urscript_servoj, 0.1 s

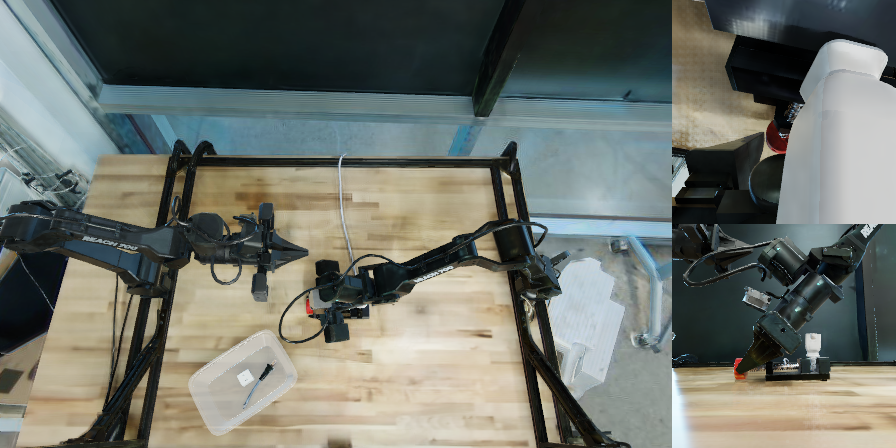R joints 7 124 74 3 5 -7, 532 51 26, 68 1 -73, -15 98 -13, 41. Camera 478 305 1039, 0 -42 -91, -100 -1 0
servoj([0.1212, 2.1666, 1.2958, 0.0509, 0.0807, -0.1157])
rq_move(125)

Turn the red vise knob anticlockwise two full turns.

servoj([0.1235, 2.1662, 1.3029, 0.0437, 0.0870, -0.2957])
rq_move(114)
